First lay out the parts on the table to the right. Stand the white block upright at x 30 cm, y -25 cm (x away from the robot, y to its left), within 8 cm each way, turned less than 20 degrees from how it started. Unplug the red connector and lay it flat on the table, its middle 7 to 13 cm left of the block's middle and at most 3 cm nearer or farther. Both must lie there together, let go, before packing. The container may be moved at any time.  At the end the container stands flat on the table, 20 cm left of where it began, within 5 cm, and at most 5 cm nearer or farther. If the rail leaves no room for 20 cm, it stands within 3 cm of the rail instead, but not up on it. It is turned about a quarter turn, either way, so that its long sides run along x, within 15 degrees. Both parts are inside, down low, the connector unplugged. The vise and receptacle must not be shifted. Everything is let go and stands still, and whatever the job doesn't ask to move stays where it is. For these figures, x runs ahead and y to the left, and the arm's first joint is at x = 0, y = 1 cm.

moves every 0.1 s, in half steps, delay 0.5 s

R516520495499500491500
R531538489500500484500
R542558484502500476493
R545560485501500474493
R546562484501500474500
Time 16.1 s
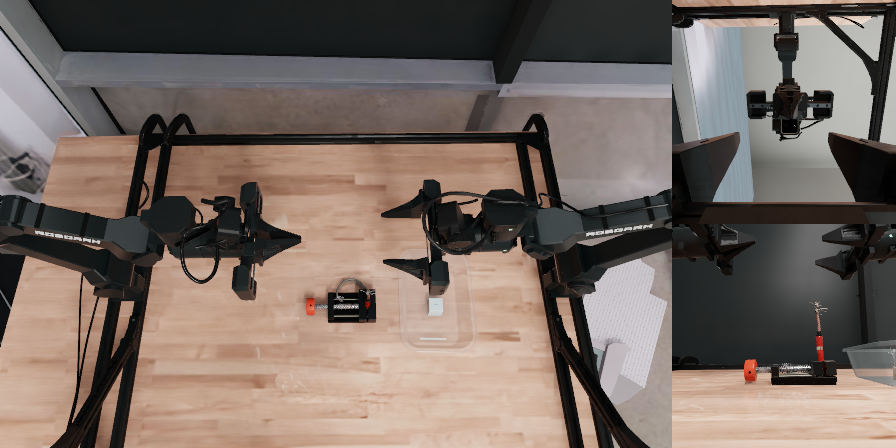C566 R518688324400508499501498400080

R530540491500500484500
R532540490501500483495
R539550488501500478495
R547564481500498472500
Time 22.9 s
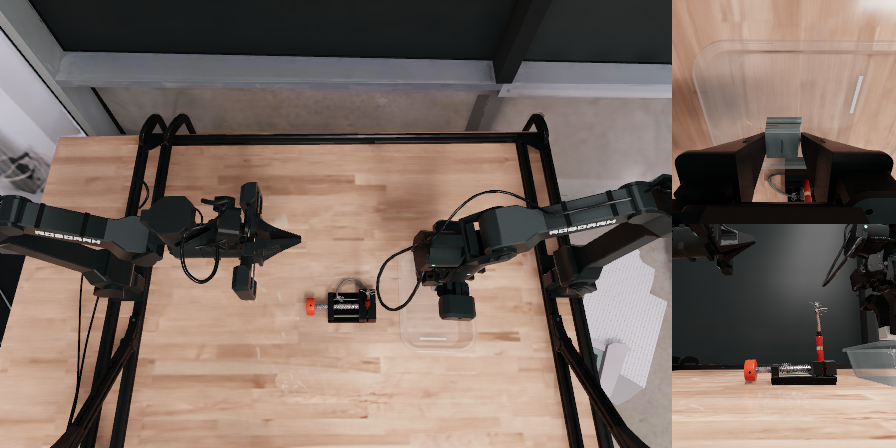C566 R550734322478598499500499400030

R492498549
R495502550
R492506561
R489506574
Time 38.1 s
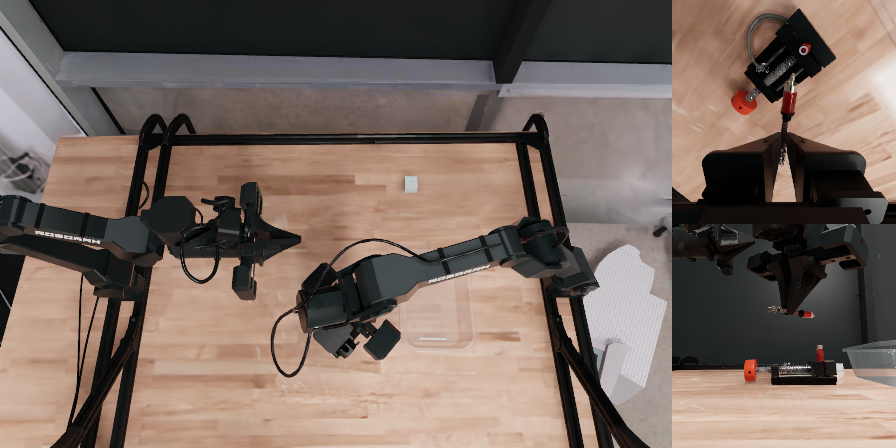C566 R503728301479598503572518433004

R524500539496516498496
R525502538496516498496
R532504549495520499496
R539508565495526496496
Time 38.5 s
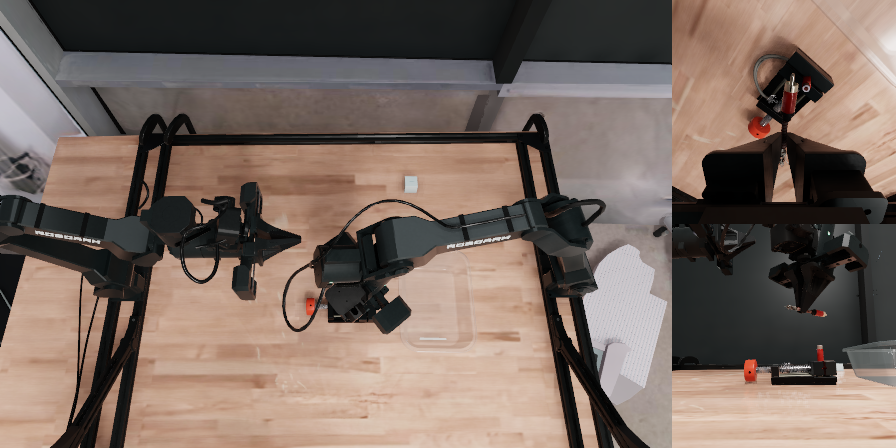C566 R509725313478598499561512421004

R525504541496516498496
R525508538496514498496
R533512550496518498496
R538516563498524497496
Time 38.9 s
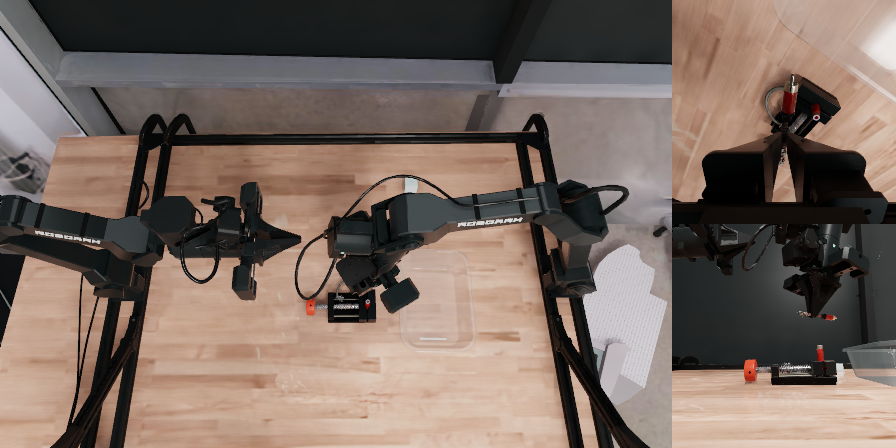C566 R515725322479598498550509414004

R526510540498516497496
R525514538498514497496
R531520547498514497496
R539526561497518495496
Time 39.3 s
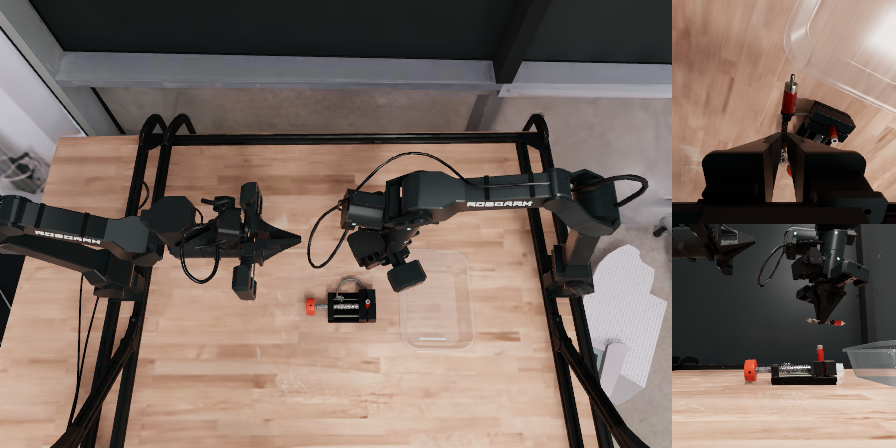C566 R521726332481598498538505408004

R525516538498512497496
R522516533498510497496
R522518533499510498496
R524520537498512497496
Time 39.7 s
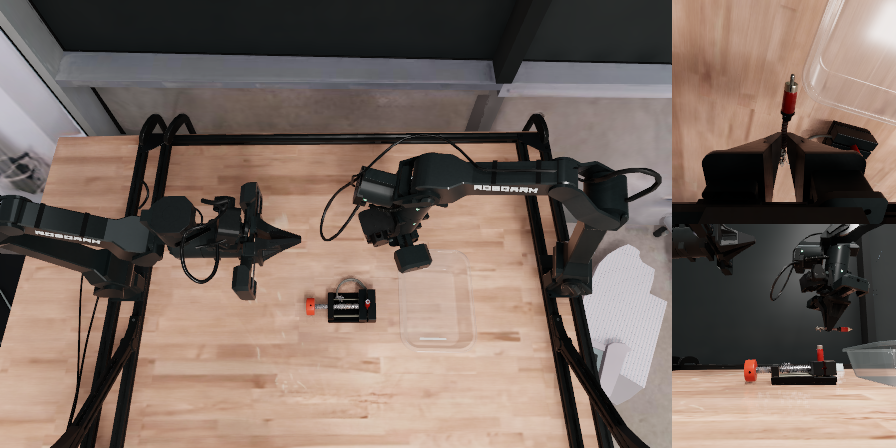C566 R528729342483599499526503403004

R518516526499508498496
R513514522501506497496
R509510515
R509508511499504498496
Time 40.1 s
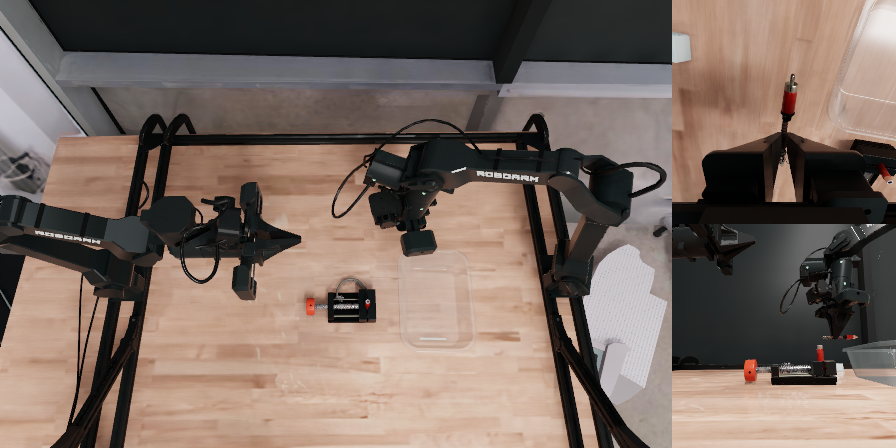C566 R533733351485599499517501401004

R508506509
R508506509
R505506509499502498496
R506506510
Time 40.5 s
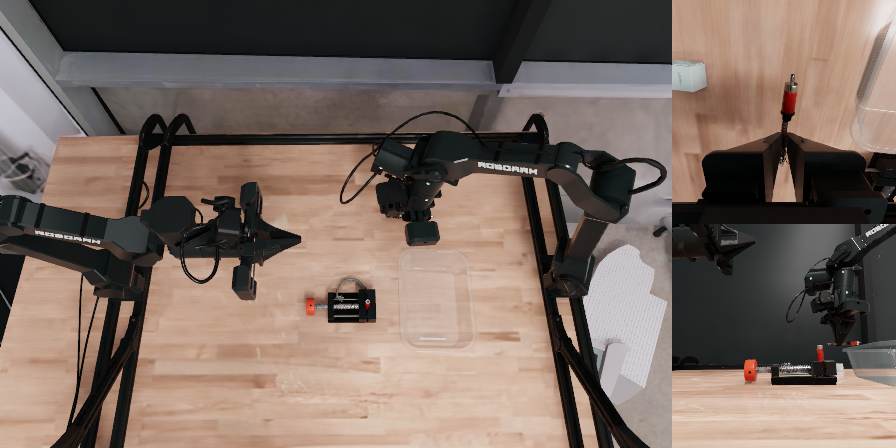C566 R537736356487599499511501401004

R506506510500504500496
R504504507
R502502503
hold
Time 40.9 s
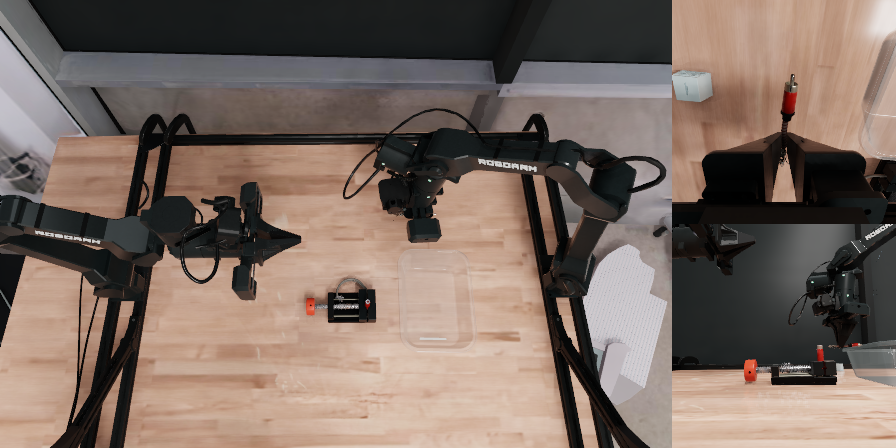C566 R538737358488599499509500400004

hold
hold
R500520500500500496496
R500540500501500490496
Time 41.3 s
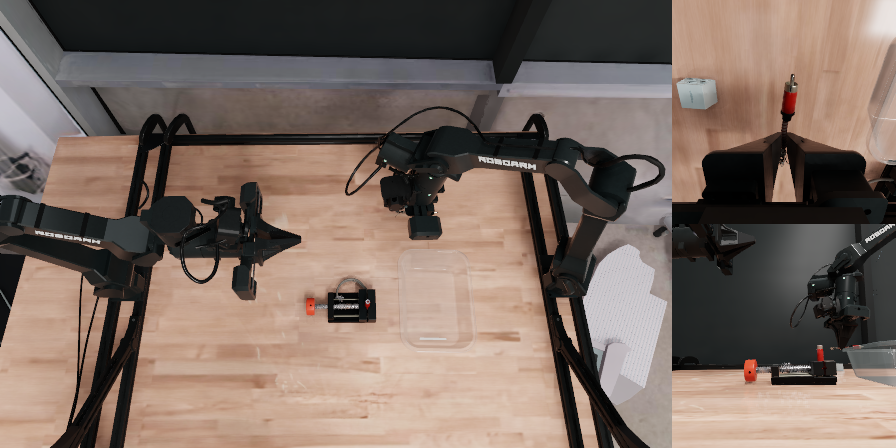C566 R540738360488599499508500400004

R502546499501500490496
R500538500501500495496
R500532500500500496496
R500526500
R500520500501500497496
R503514501
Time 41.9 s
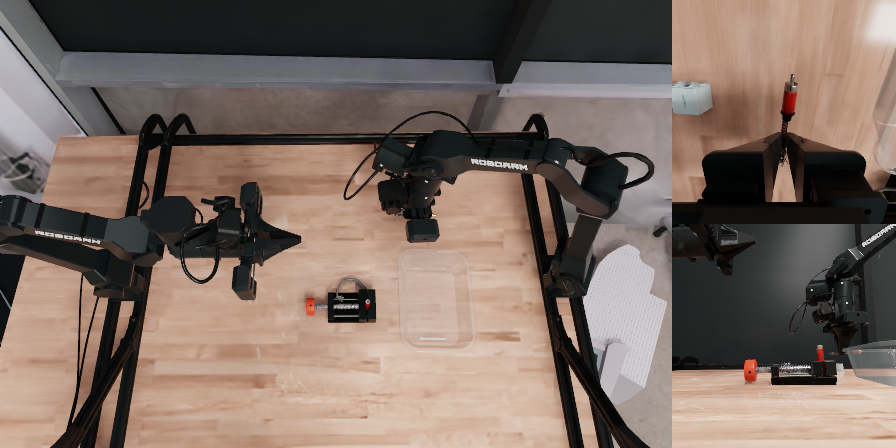C566 R539743360491600499508500400004

R500510500
R500512500
R500514500
R502514499
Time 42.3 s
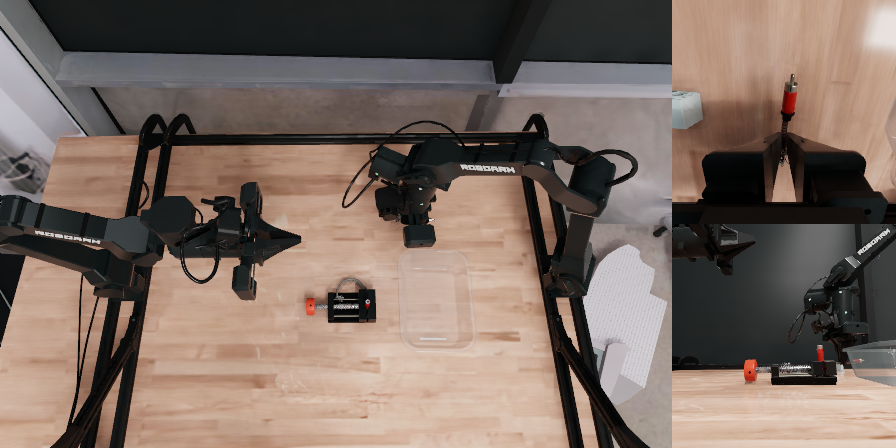C566 R540749360494600499508499400004

R503512501
R501506502
hold
hold
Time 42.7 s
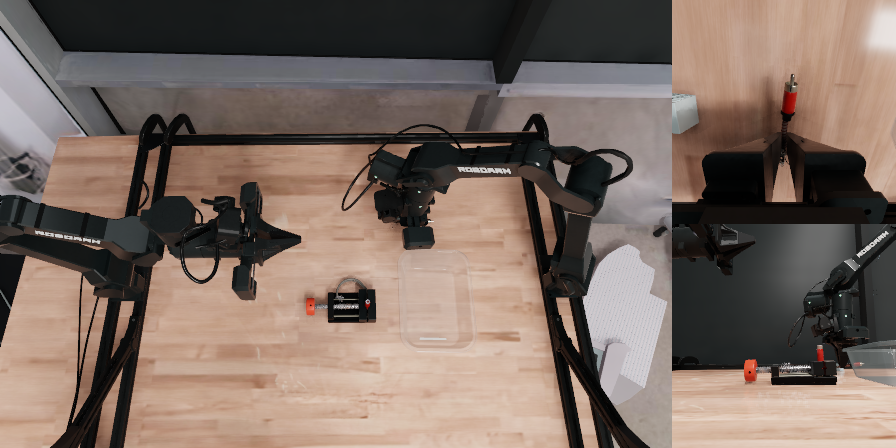C566 R540751360495600499508500400004

hold
R500500500500500500522
R499500498500500500522
R500500500500500500517
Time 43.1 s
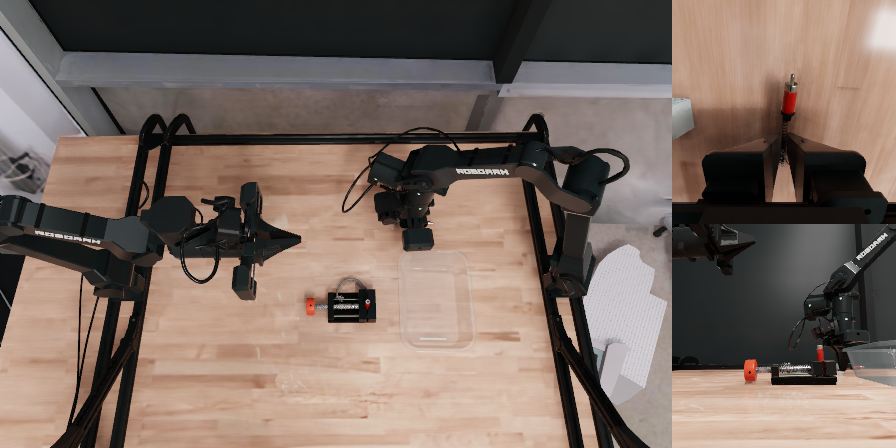C566 R540753360495600499508500400004

hold
hold
hold
hold
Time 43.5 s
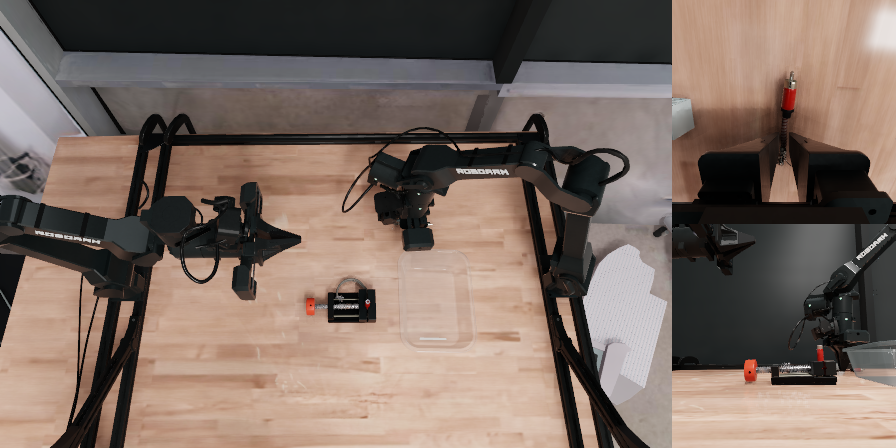C566 R540753360495600499508500400015

R501480502
R503458505501502502500
R508446525499502517509
R517448544497502530509
R522468557498504536513
R522486557499504538509
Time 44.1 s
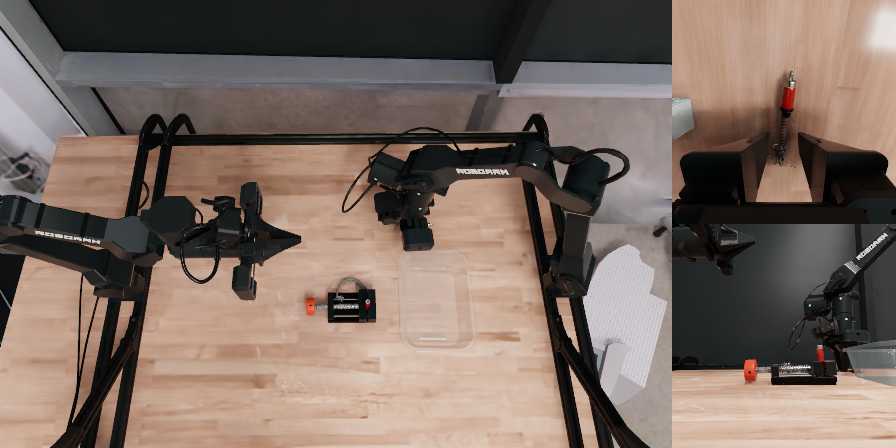C566 R540753360495600499508500400025

R521494555498504536513
R517494548499502533509
R514494536500502523505
R512496528500502519508
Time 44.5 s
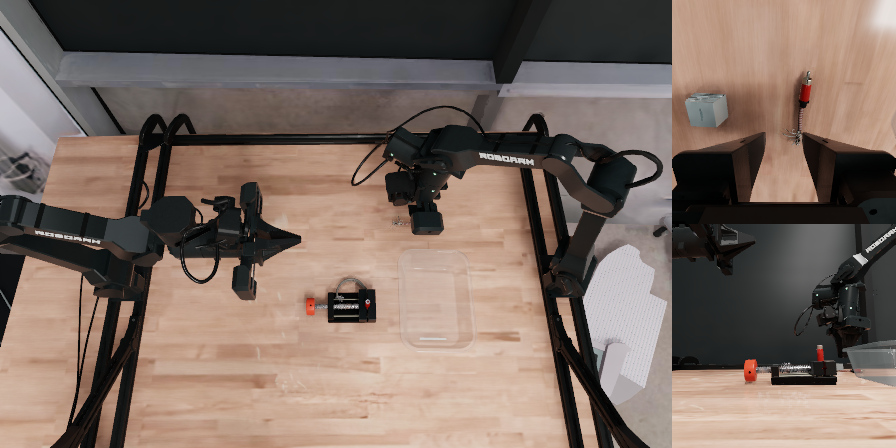C566 R542743366481598499506500400034

R510496524500502516508
R508498521499500514505
R506498517500500512500
R506498513499500510500
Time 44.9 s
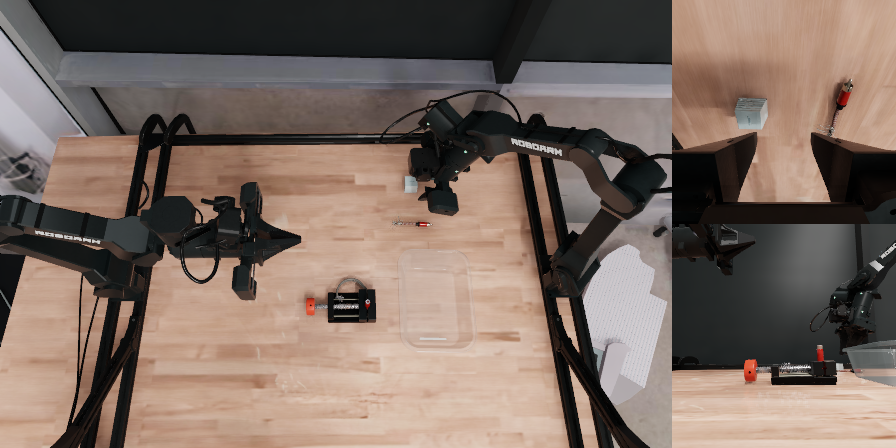C566 R546742377459591499503500400048

R503498510500500507500
R504500507499500505500
R505500509500500507500
R504500511500500507500
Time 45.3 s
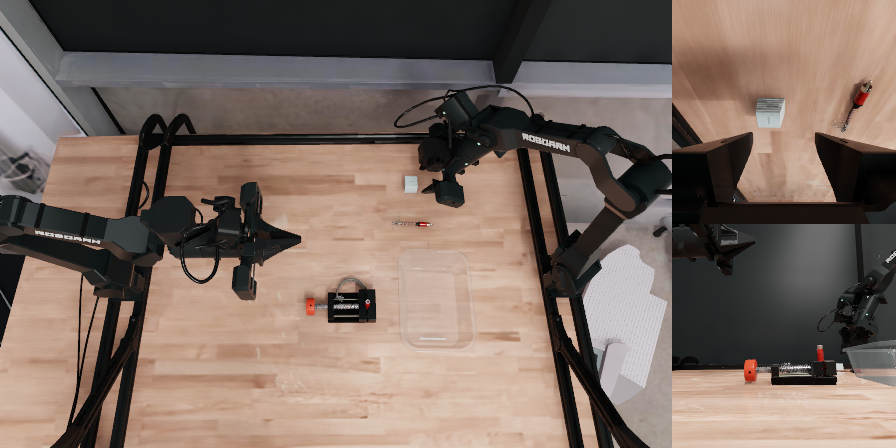C566 R548741381449586499502500400056

R503500510501500506500
R503500505
hold
hold
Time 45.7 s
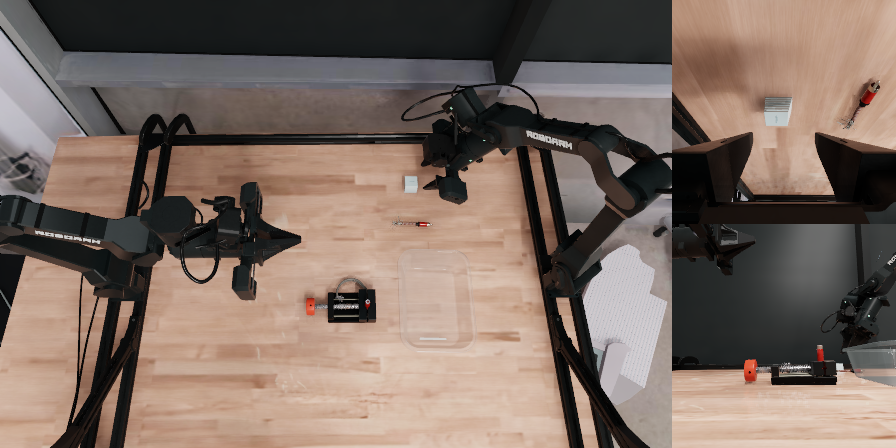C566 R548740384445583499501499400056

hold
R495504499499502494500
R492506498499502487500
R483508499500502477500
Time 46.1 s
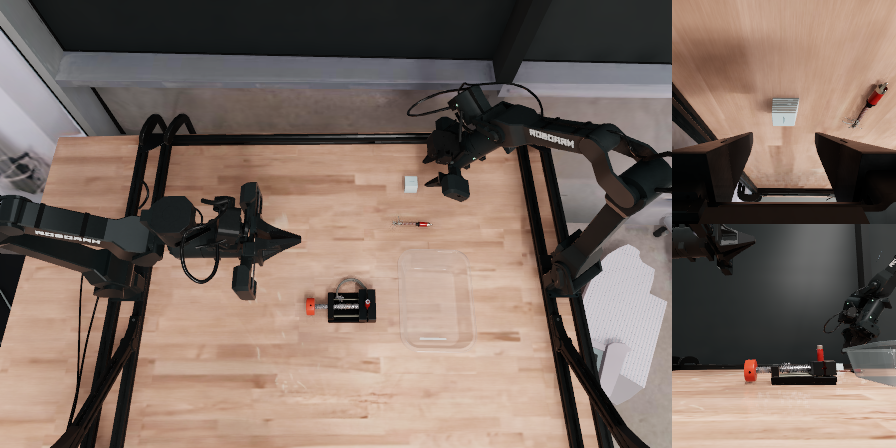C566 R549740385442581499501500400056

R481514500499504468500
R478520499500506465500
R478524499500506465500
R481534500500504469500
R484538500499502475500
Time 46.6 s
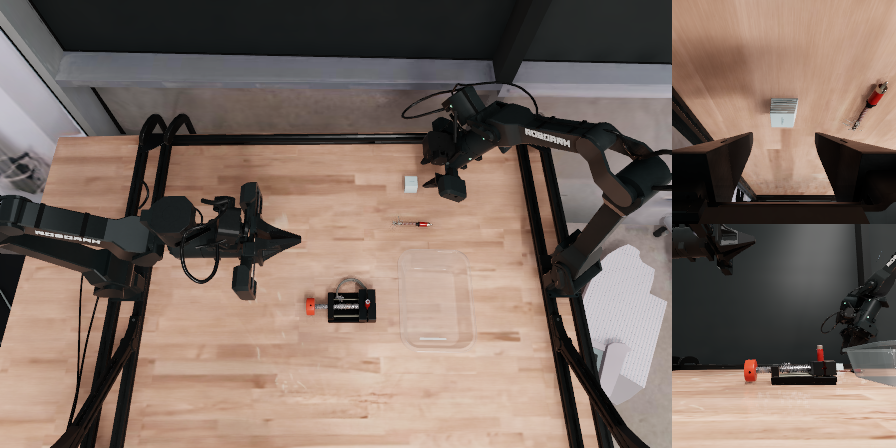C566 R548741385447585499501500400056

R491538501500502484500
R494534501501502490500
R498520501500500496460
R500508500499500498460
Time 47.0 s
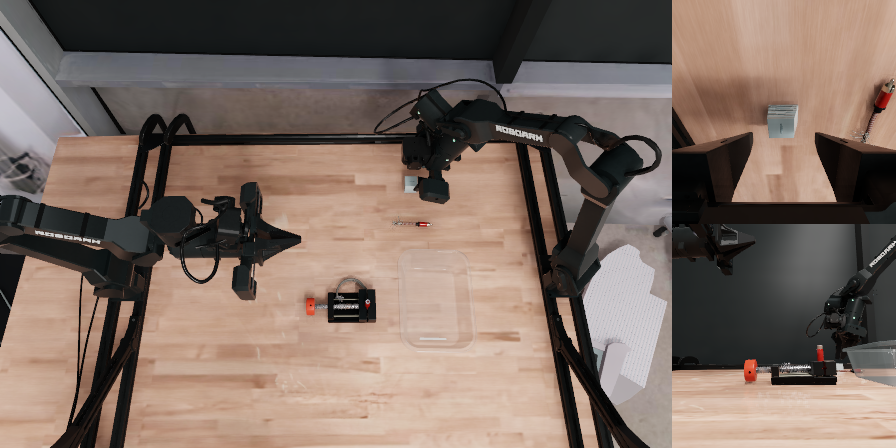C566 R544746384468595500498500400056

R499500503500500500460
R498500501500500500470
R498500501501500502470
R500498500501500502470
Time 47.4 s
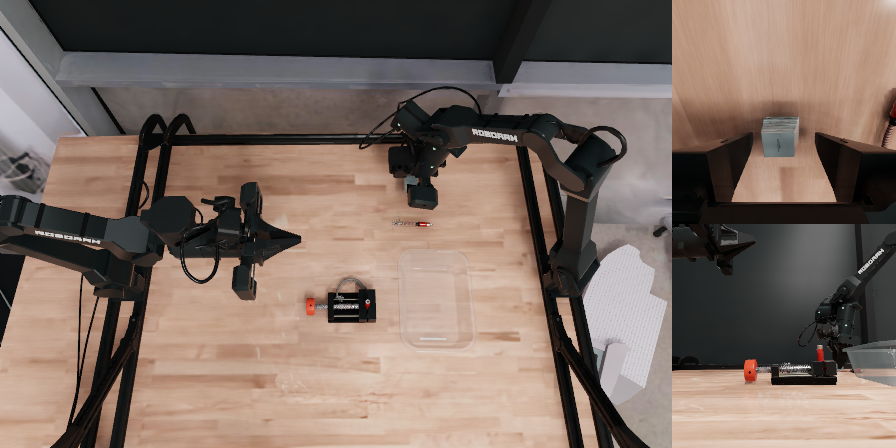C566 R542753384479598500497500400050

R500484500
R500468500
R500452500
R500442500
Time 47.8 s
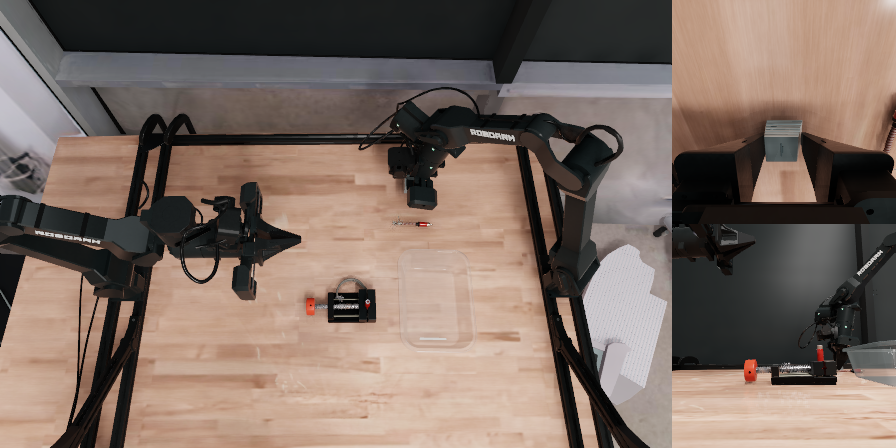C566 R542753384479598500496499400030

R499452503
R499466503
R500484500
R500494500
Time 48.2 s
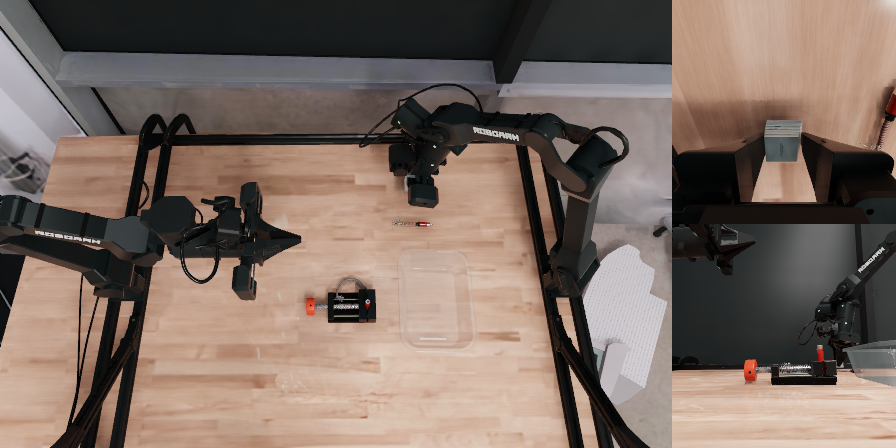C566 R542750384479598500496500400030

hold
hold
R501496478
R504492453
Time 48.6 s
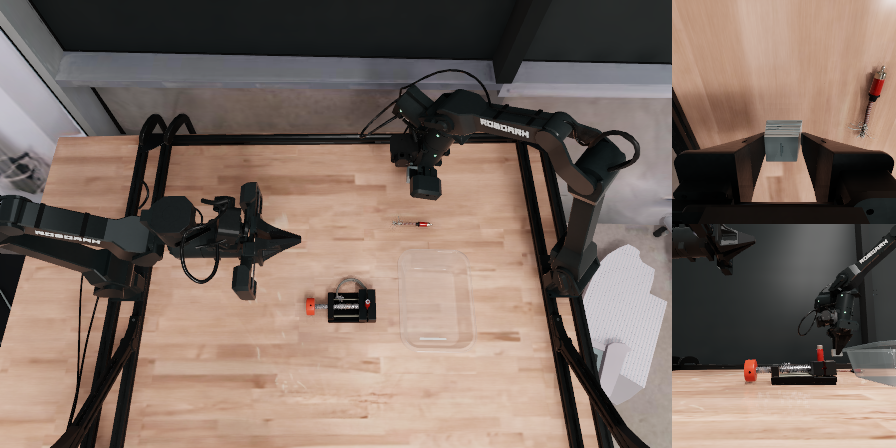C566 R542741384479598500496500400030

R506490436
R507490430
R508490428
R504492456
R505492457
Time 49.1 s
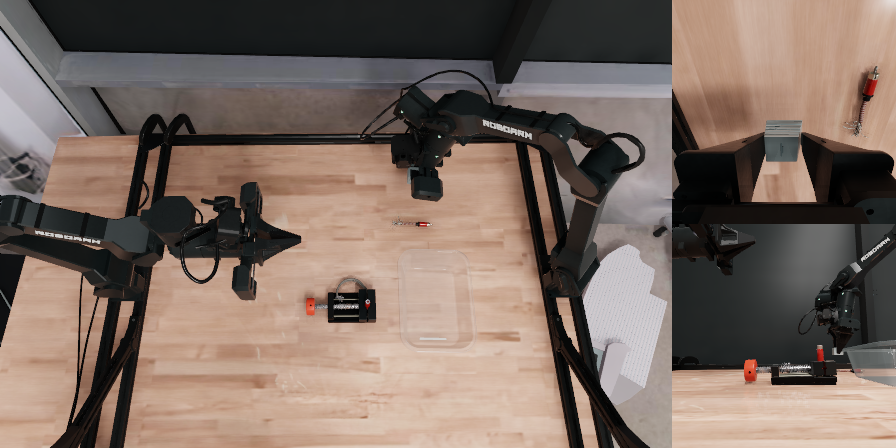C566 R543740382479598500497500400030

R508490444
R508488428
R504492453
R504492453
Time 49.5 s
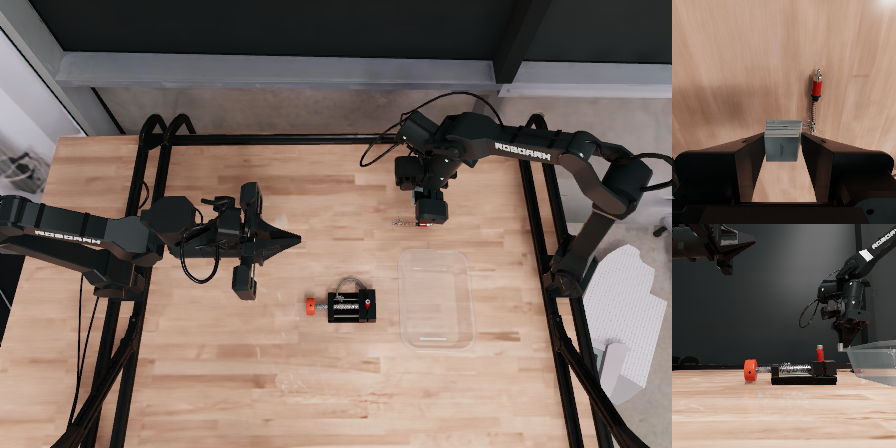C566 R543738368479598500497500400030

R506492440
R506490424
R504494453
R507498454
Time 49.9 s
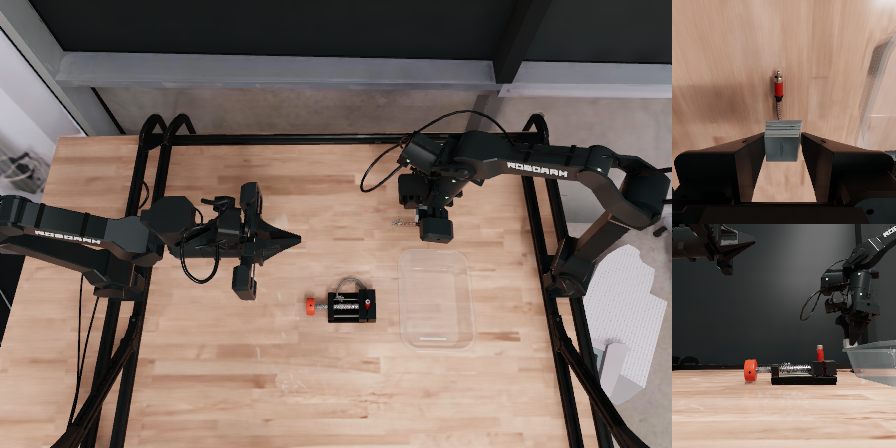C566 R545736357479598501497500400030

R508500439499500498490
R507500426
R504498453
R506500452500498500490
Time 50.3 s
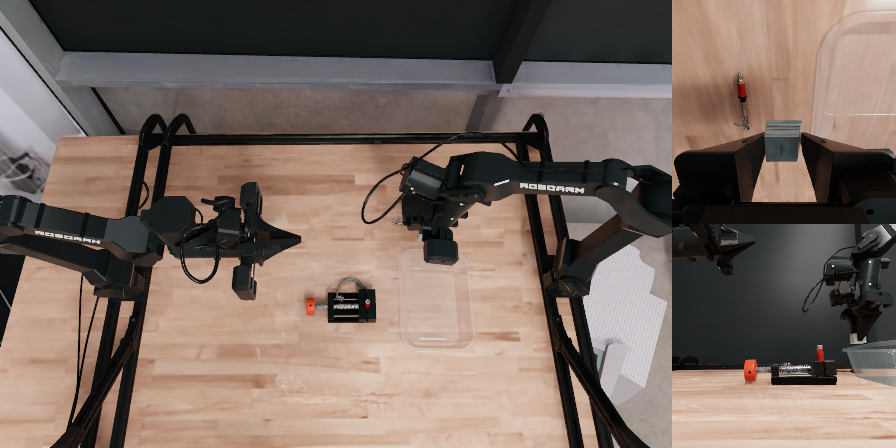C566 R546734345478598500497500400030

R506502440
R508502425
R504500453
R503504454499500503490
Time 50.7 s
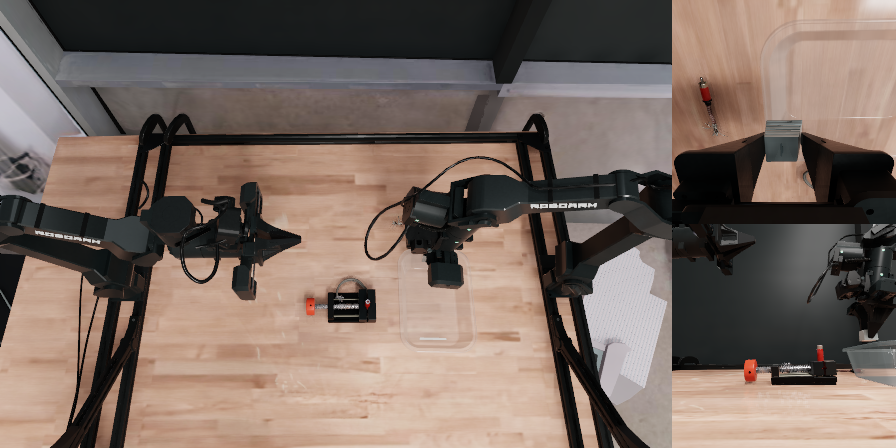C566 R547734334479598500497499400030

R504510441
R507512430
R506532448500498500490
R503548463
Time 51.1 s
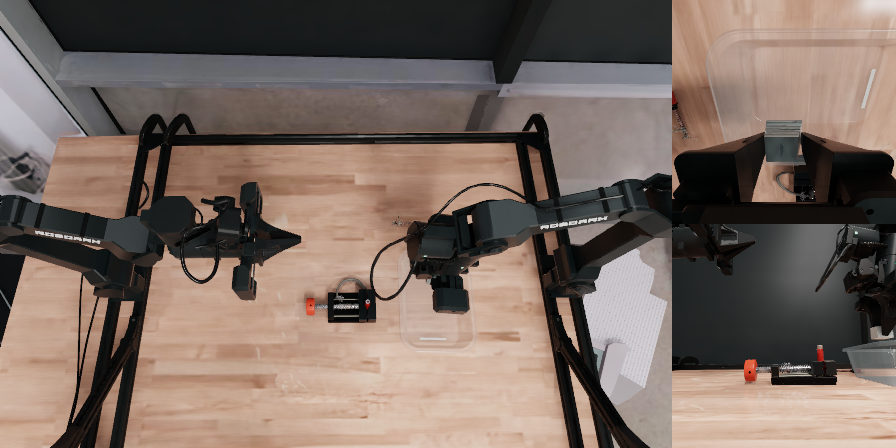C566 R548734322479598500498499400030

R501540478
R499532491
R500532496
R501532497
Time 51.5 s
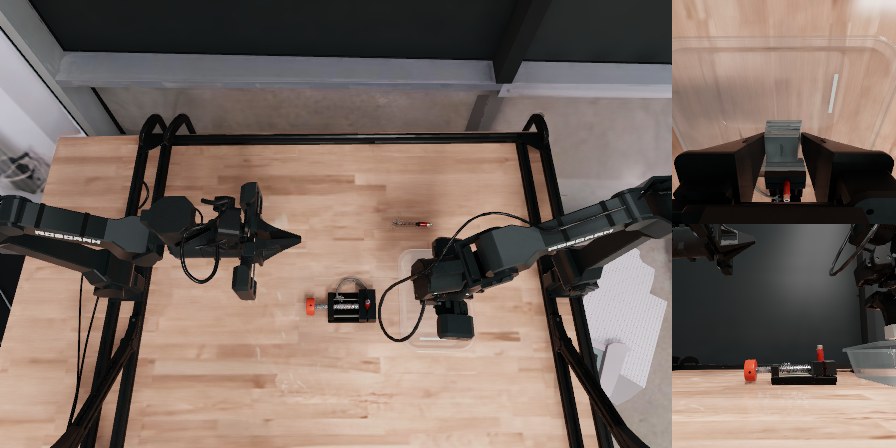C566 R549737310478598500498499400030

R499524498
R500520500
R499516498
R500514500
